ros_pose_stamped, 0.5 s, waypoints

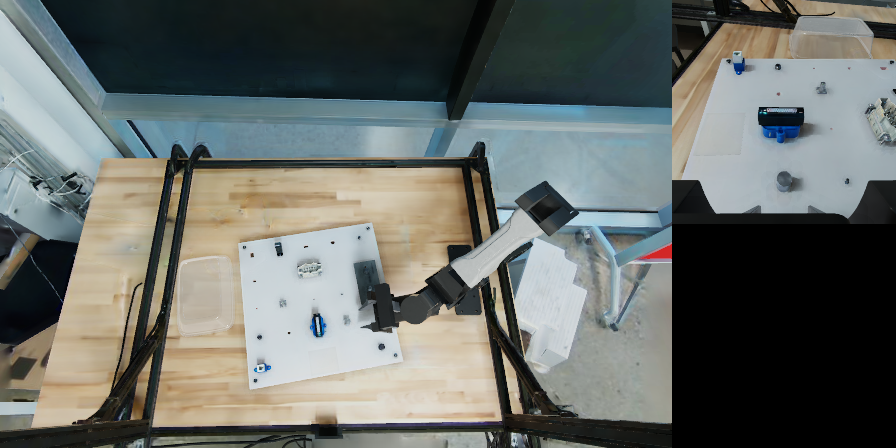R 287 117 70, 86 6 -50, 10 -99 5, 40. Camera 377 304 1067, -2 -41 -91, -100 1 2
pose: {position: {x: 0.2873, y: 0.1173, z: 0.0701}, orientation: {x: -0.864, y: -0.058, z: -0.499, w: 0.003}}
gripper: {position: 0.0402}

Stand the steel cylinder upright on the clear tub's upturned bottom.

pose: {position: {x: 0.2938, y: 0.1201, z: 0.0855}, orientation: {x: -0.849, y: -0.028, z: -0.528, w: 0.013}}
